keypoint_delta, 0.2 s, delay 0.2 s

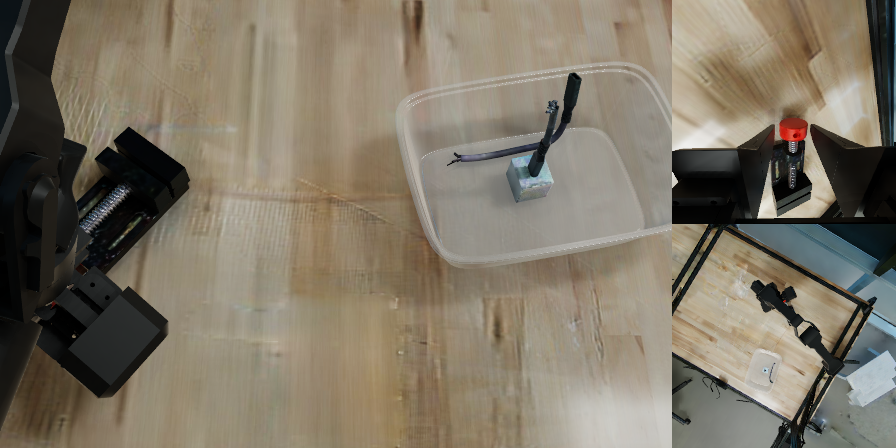R -206 517 220, -31 92 22, -74 -38 56, 41. Camera 552, 1 89 46, 100 -2 0

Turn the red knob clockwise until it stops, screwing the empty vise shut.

R513420502506506472483498495
